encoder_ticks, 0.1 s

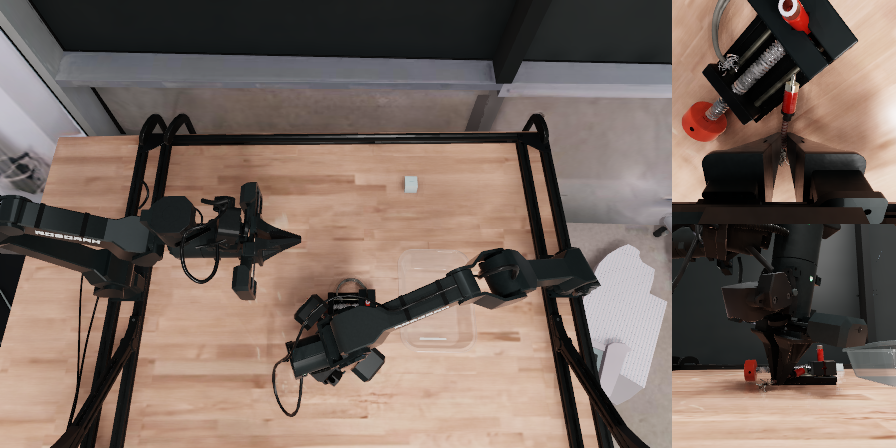R joints 19 141 119 -64 16 -31, 478 109 17, 15 -25 -96, -74 61 -27, 4. Camera 474 311 1012, 0 -41 -91, -100 0 0
2260,3655,3400,1319,2231,1691,4

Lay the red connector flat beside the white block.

2261,3654,3397,1321,2233,1691,0
